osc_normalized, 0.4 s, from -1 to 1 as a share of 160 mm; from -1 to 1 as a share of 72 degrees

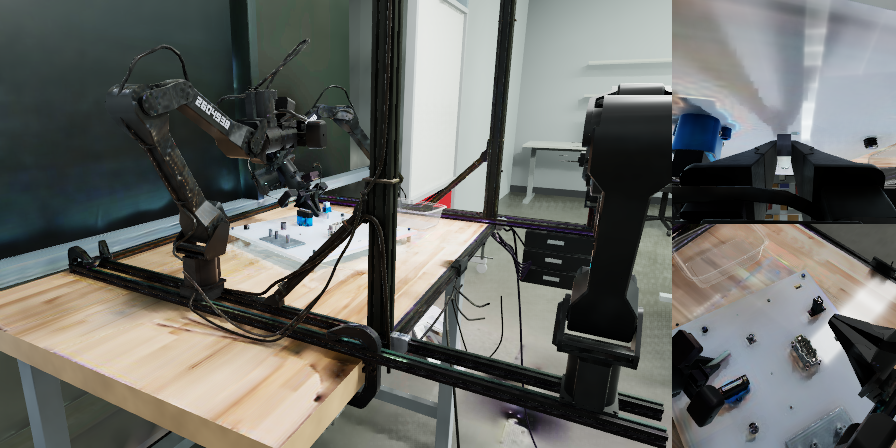R 364 -79 51, 7 71 -70, -99 11 1, 10. Camera 1508 627 375, -84 -47 -26, -49 87 0

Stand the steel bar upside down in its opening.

[-0.006, 0.290, 0.145, -0.004, 0.299, -0.393, 1.00]
